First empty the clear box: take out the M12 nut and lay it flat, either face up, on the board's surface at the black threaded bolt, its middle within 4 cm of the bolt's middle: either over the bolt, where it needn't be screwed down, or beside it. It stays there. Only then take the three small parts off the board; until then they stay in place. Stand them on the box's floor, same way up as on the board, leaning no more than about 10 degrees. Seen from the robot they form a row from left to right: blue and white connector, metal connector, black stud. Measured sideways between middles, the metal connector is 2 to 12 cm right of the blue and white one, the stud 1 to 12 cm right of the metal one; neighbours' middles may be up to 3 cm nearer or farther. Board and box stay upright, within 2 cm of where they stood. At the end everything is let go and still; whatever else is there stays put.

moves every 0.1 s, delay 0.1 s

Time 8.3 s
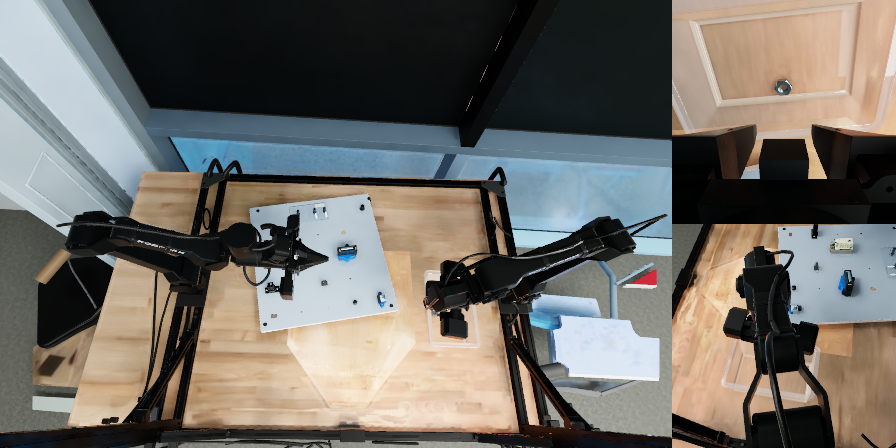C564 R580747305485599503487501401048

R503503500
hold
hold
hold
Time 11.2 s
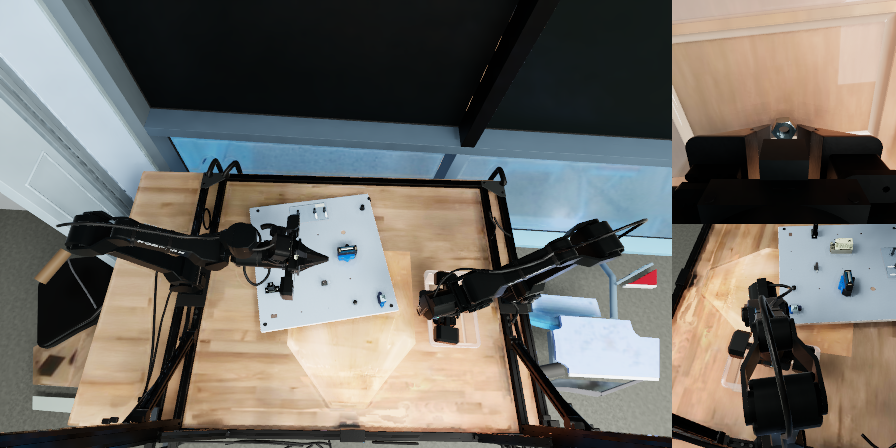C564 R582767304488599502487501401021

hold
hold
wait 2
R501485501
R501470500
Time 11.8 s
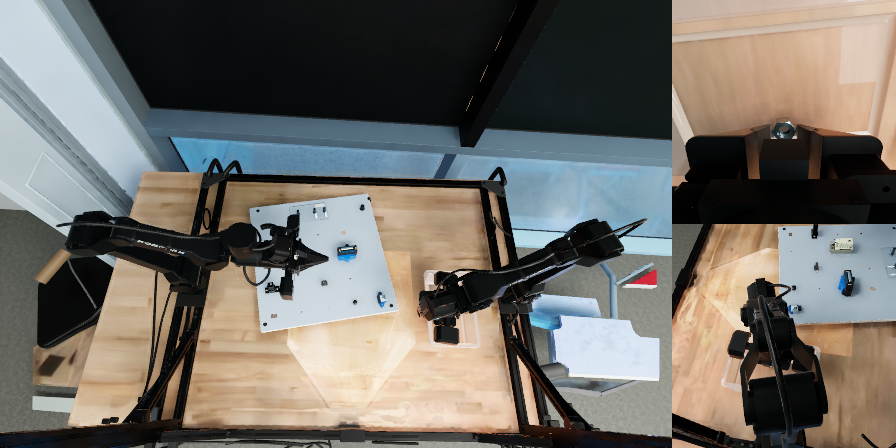C564 R581766304487599503487501401021

R499459500
R500457500
R490464501499499500490
R482473502500498500490
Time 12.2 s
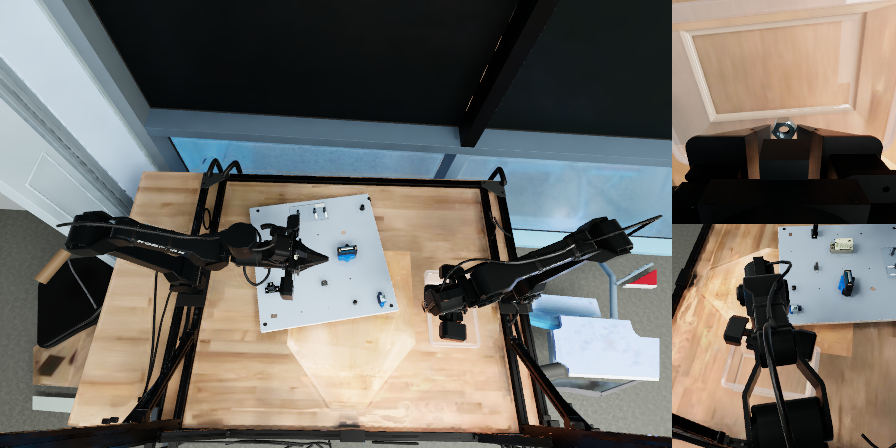C564 R581751304488599503487501401021

R472488503500496500490
R468498503500495500490
R465503504500495500490
R466503504500495500490
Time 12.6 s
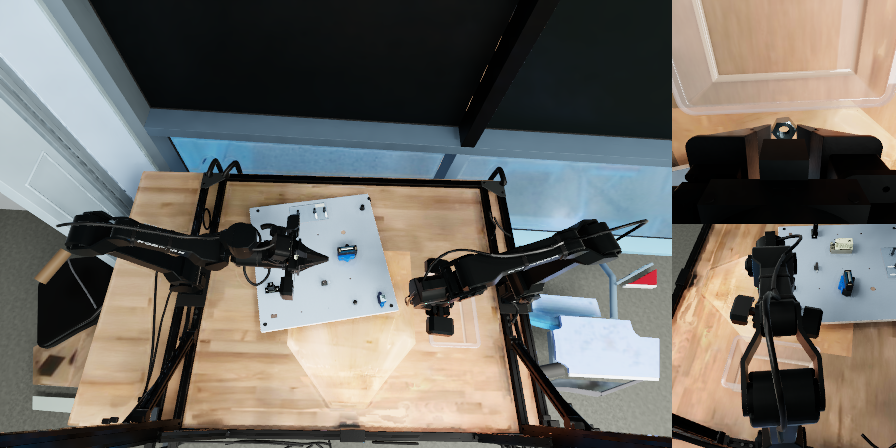C564 R570747306488599502492501400021

R465503503500495501490
R465503503500495501490
R465503503500495500490
R466502504501495500490
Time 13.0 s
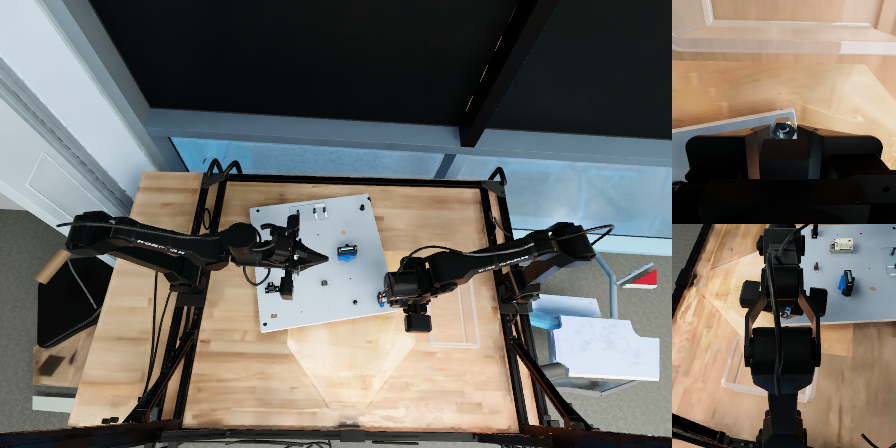C564 R556749308488599501499501400021

R466502503501495500490
R466503504500495500490
R467504503500494500490
R471504503500495500490
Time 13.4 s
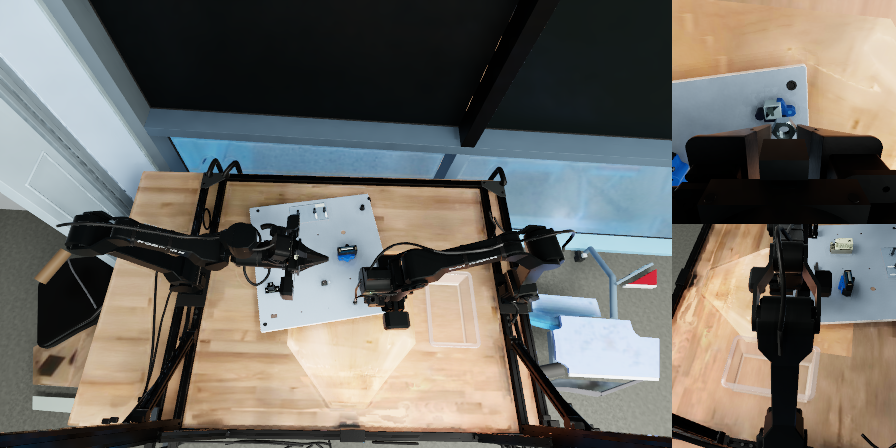C564 R542751310488599501506501400021

R479503502500496500490
R485506501
R490510501
R492510501
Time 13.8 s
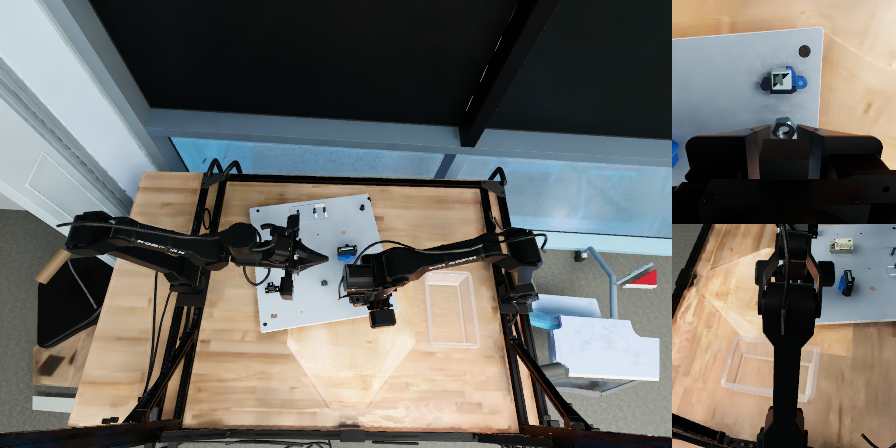C564 R535754311489599500511501401021

R493508501
R495506500
R497506500
R498506500
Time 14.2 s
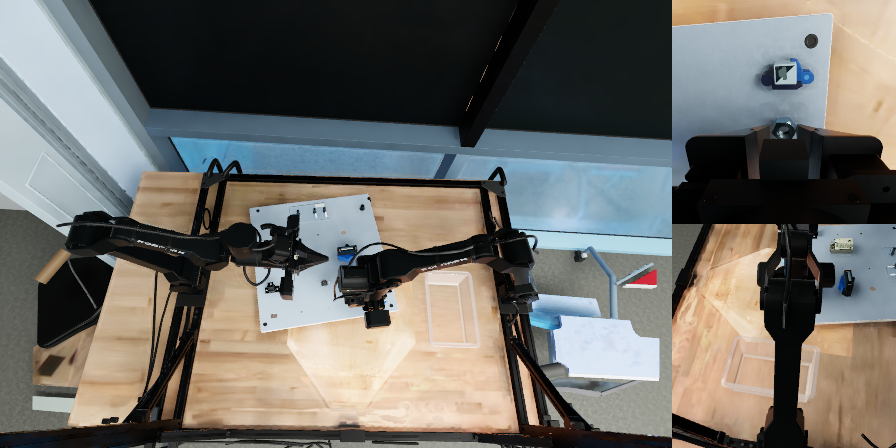C564 R532757311489599500510501401021

R499506501
R500506501
R500505500
R500503500
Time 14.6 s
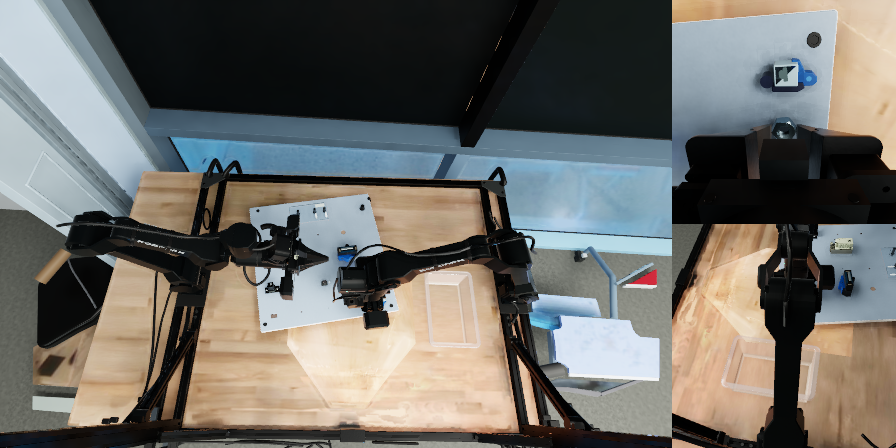C564 R532759311489599500511501401021

hold
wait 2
R500500500500500500537
R500500500500500500537
R500500500500500500531
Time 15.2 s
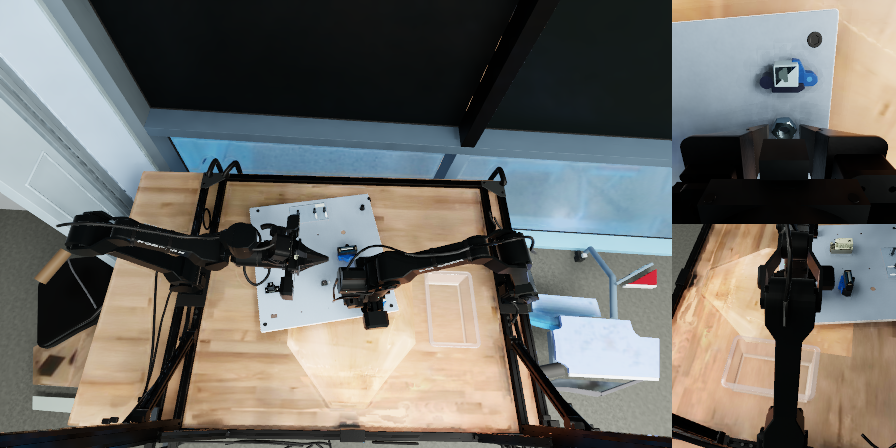C564 R532760311488599500511501401036

R500500500500500500511
hold
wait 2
R502488501
R505477501
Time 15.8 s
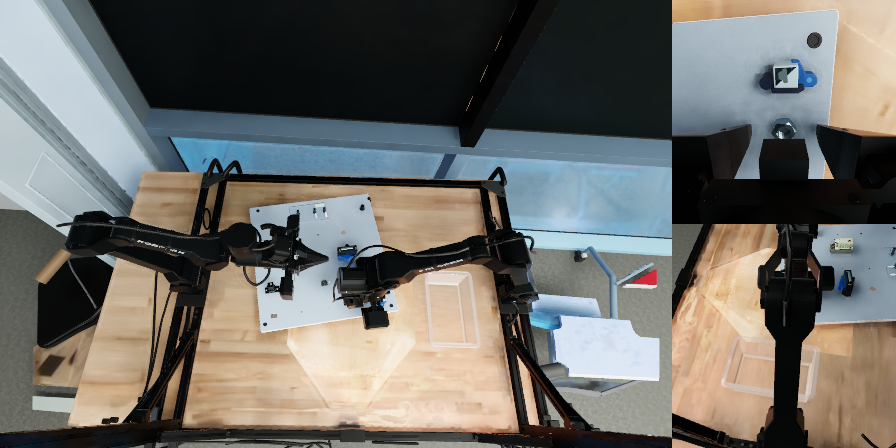C564 R532759311489599500511501401057

R512481501500500500500
R517492502501500498500
R518499502
R511498501
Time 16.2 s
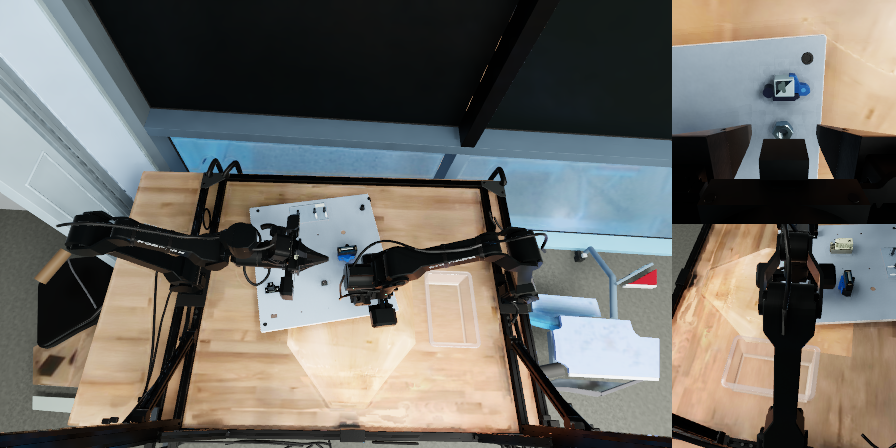C564 R537754312490600500511501401057

R509499501500500499500
R508500501
R508500501
R507500501500500499500
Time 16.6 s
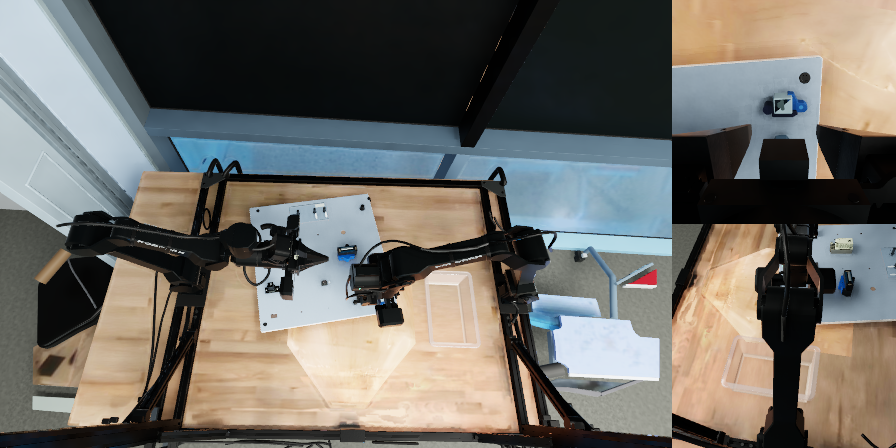C564 R541754312492600500511501401057

R506500501
R506500501
R506500501
R504499500500500499500
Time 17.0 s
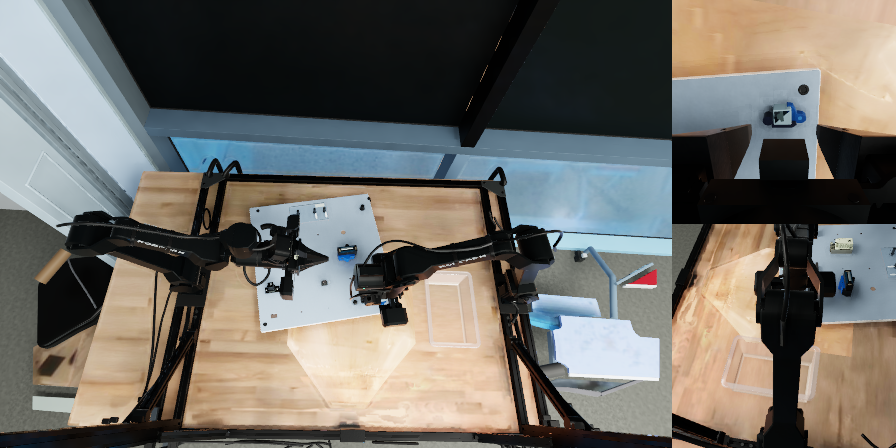C564 R544754312493600500511501401057

hold
hold
hold
hold
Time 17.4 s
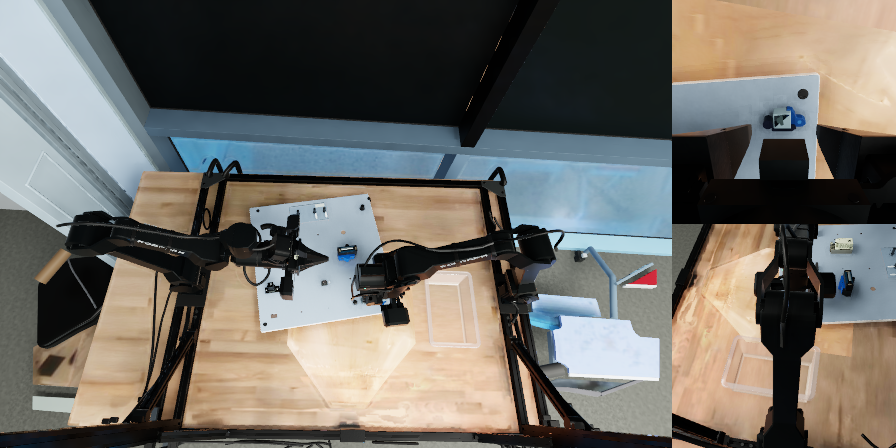C564 R544754312494600500511501401057

R499504501
R500508500
R500509501
R500508500
R500506500
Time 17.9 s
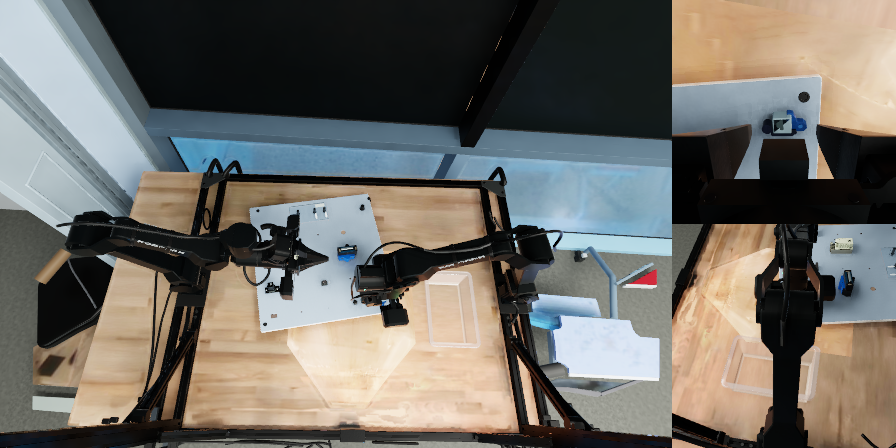C564 R544756312494600500511501401057

R500505500
R500505501
R500505501
R500504500
